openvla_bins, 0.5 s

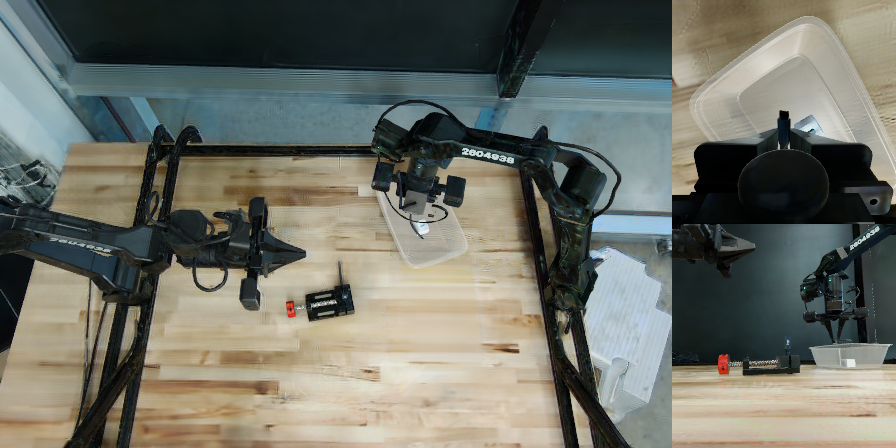R 171 -54 1062, 2 42 91, 97 21 -12, 10. Camera 1029, -1 -42 -91

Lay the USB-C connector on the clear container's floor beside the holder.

128 141 154 128 128 128 8
